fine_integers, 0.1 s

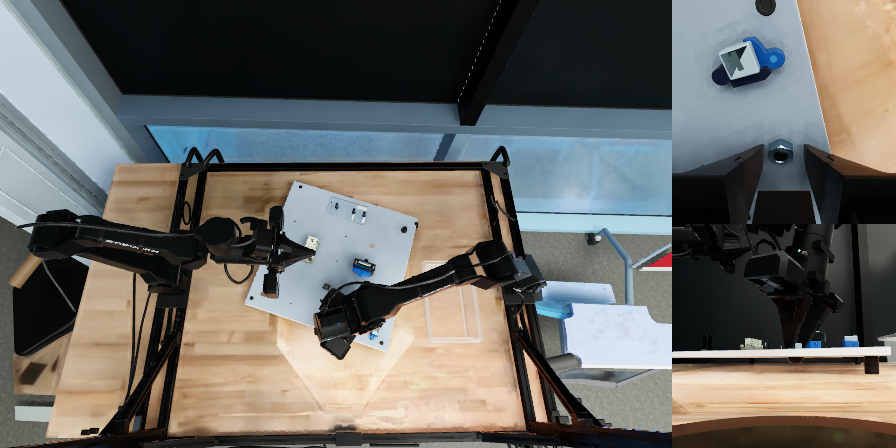R 451 112 44, 17 -10 -98, 58 82 2, 31. Camera 494 298 1048, -1 -41 -91, -100 0 2
45067,11188,4396,8944,28134,-611,3089

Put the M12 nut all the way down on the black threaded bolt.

45014,11081,4968,8954,28136,-633,4032
